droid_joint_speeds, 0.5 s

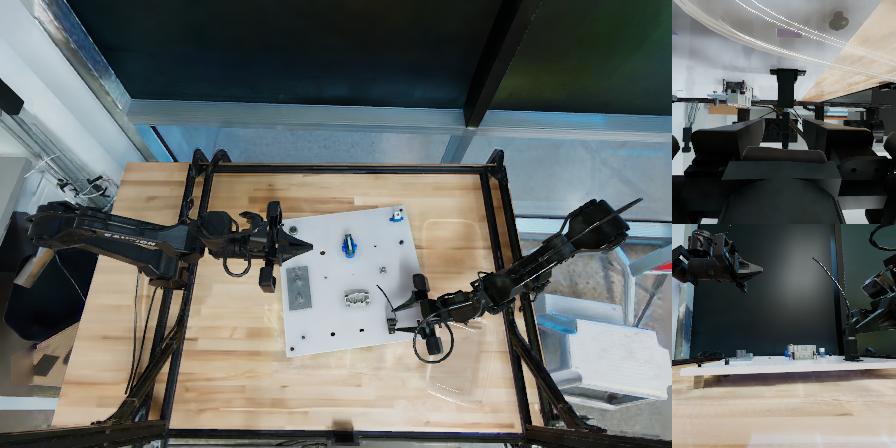R joints 27 85 15 44 19 7, 331 106 89, 90 10 -43, -12 99 -2, 40. Camera 480 287 1034, 0 -42 -91, -100 0 0

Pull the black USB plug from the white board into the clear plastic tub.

[-0.02, 0.08, 0.03, 0.06, -0.01, 0.00, 1.00]
